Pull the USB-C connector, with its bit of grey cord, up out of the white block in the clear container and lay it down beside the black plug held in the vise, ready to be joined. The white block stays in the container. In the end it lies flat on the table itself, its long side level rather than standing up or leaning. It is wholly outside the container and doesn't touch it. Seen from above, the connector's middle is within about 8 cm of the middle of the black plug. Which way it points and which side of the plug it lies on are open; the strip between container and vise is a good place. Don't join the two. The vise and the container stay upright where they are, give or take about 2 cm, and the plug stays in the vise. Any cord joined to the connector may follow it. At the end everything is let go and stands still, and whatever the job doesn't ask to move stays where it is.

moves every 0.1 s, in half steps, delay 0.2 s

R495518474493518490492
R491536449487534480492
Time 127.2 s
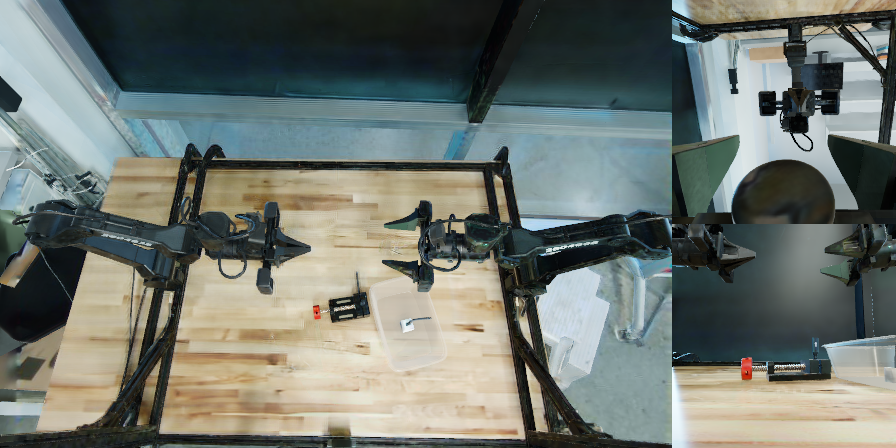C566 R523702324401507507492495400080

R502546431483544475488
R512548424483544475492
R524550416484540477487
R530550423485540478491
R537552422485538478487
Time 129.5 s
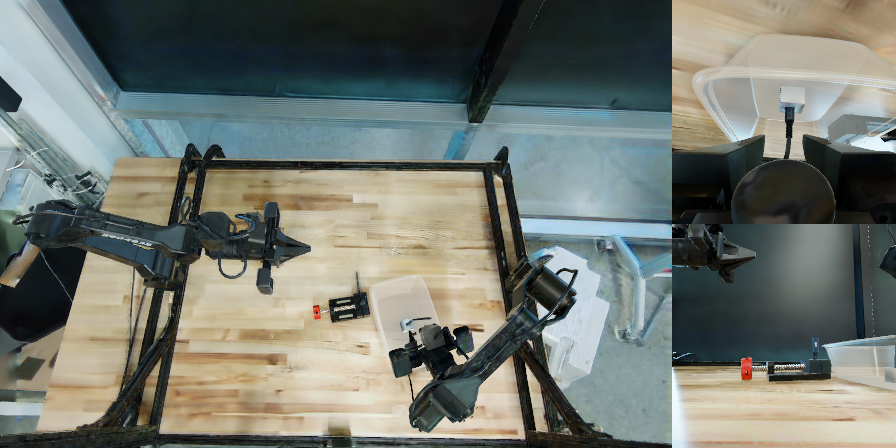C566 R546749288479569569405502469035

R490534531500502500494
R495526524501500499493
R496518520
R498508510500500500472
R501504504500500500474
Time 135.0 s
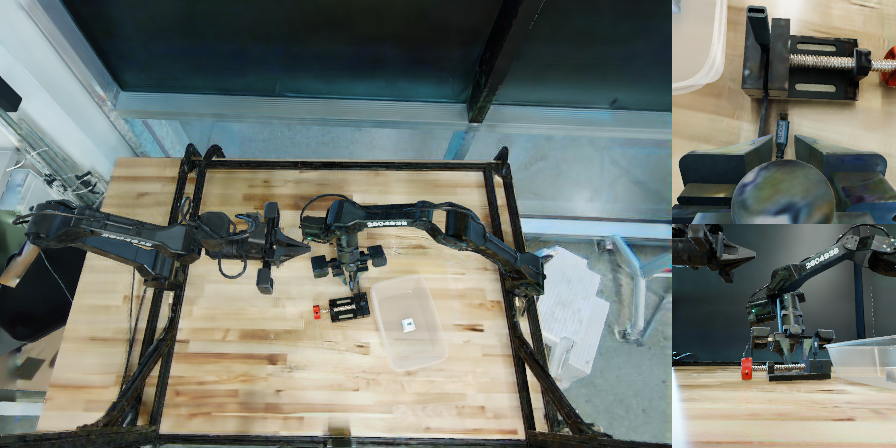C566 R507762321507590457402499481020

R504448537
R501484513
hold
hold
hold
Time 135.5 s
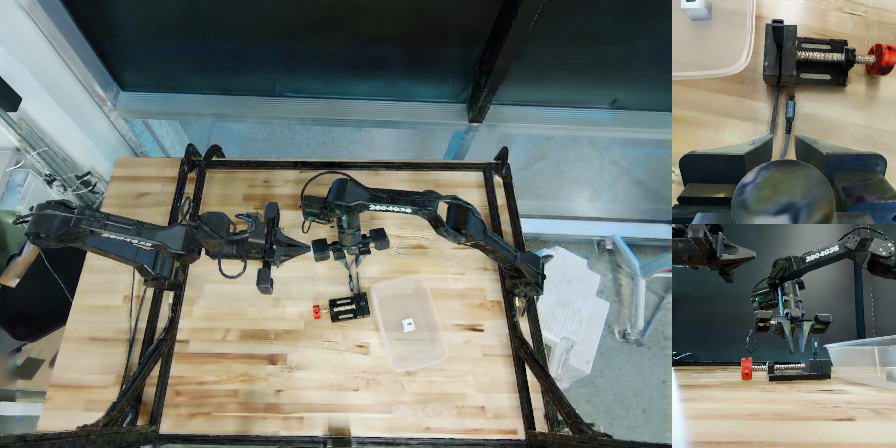C566 R508753328507590457402499481020

hold
hold
hold
hold
hold
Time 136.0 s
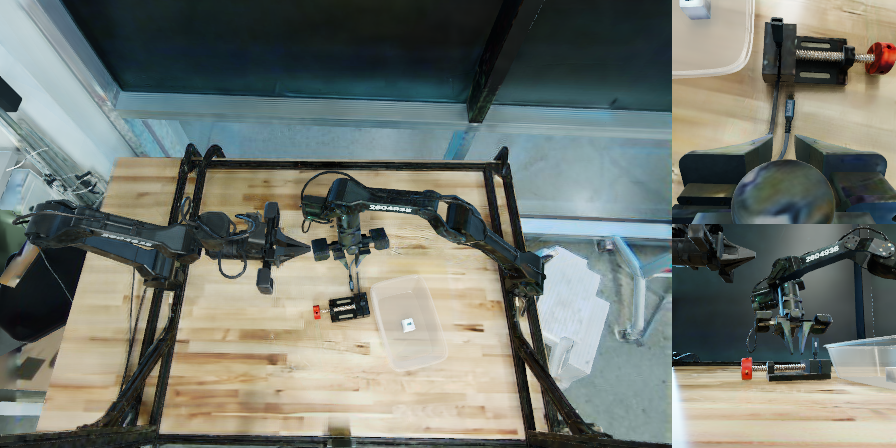C566 R508753328507590457402499481020

hold
hold
hold
hold
hold
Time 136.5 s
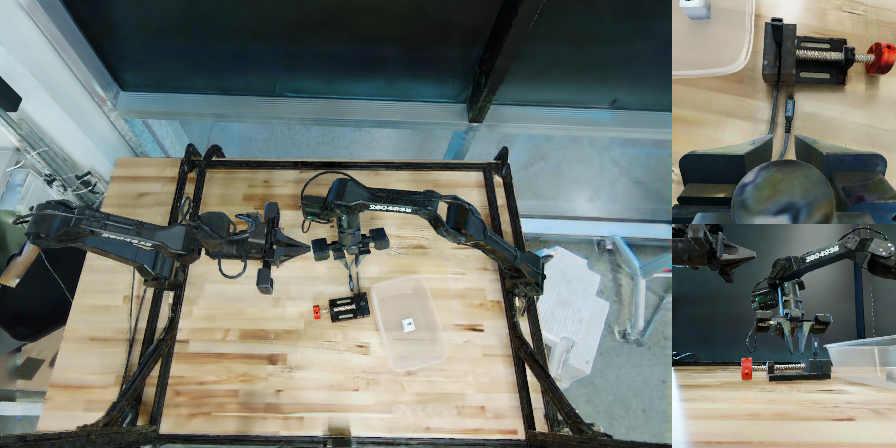C566 R508753328507590457402499481020

hold
hold
hold
hold
hold
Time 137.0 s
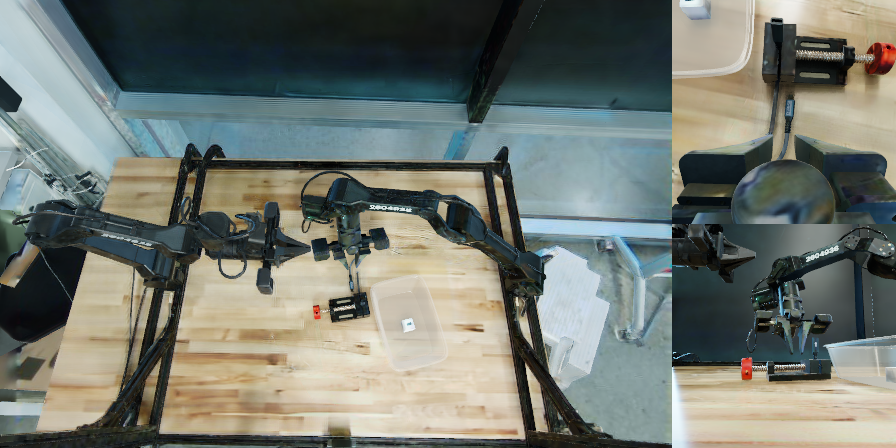C566 R508753328507590457402499481020

done
